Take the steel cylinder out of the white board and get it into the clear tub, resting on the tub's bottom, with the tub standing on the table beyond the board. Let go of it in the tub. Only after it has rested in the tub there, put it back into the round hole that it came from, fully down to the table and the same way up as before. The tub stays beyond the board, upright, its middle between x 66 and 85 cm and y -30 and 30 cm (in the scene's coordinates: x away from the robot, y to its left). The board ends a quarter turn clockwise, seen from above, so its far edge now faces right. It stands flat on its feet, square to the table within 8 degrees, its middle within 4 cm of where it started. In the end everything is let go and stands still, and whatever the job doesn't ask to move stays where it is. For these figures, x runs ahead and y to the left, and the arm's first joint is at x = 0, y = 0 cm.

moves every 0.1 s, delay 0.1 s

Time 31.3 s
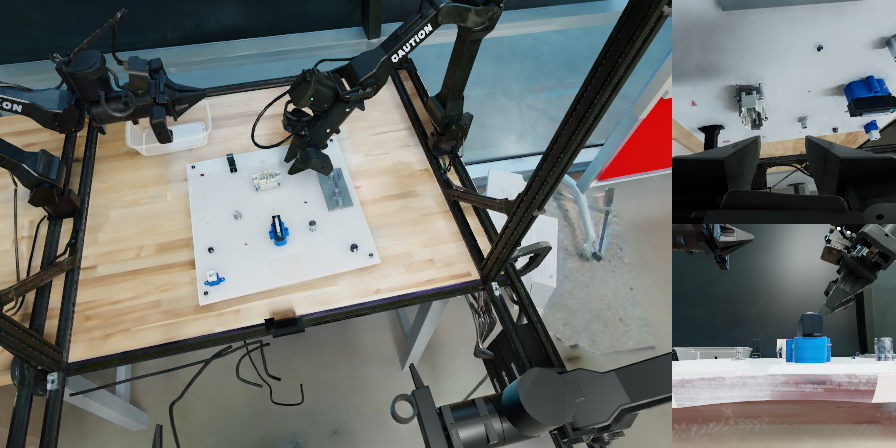C556 R473684410438573471530488405037

R517501470505487502500
R516500470505487503500
R514505471504489502500
R513510471503491502500
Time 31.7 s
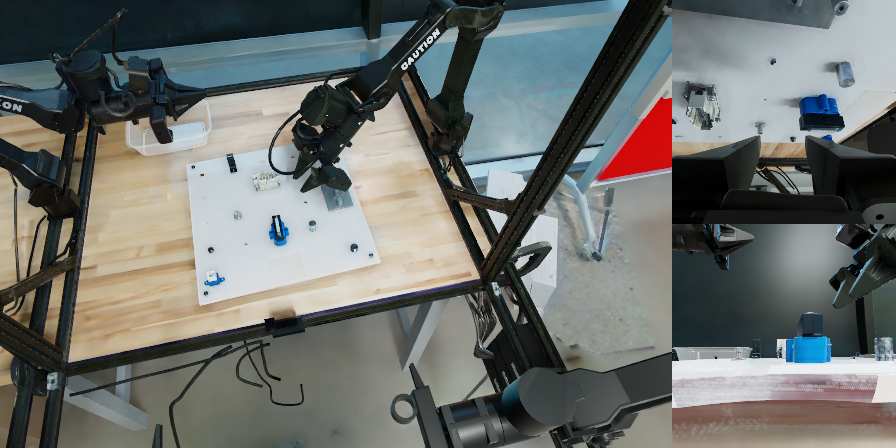C556 R480685399442574465546495411037

R512511473503492501500
R508507482502495501500
R504509488
R503512491
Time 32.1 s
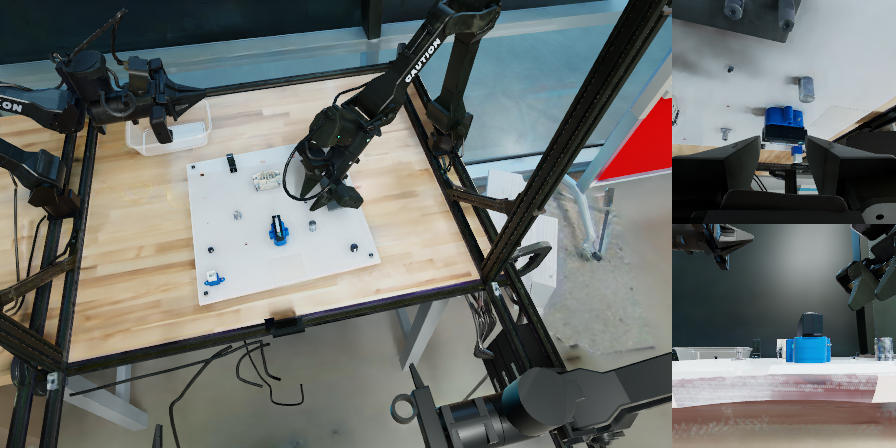C556 R484689390444574463554498416037

R502512492
R502509493
R501507494
R501506496
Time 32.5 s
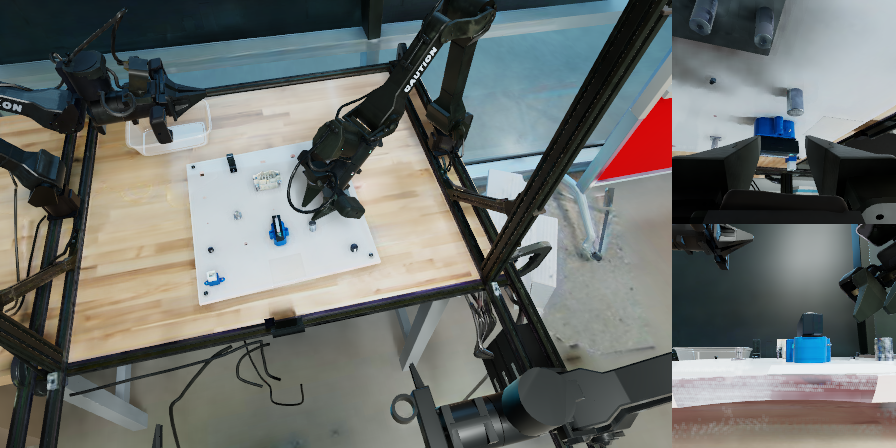C556 R485693387444574463554499416037

R501505496
R501505496
R500505497500499500500
R501505496
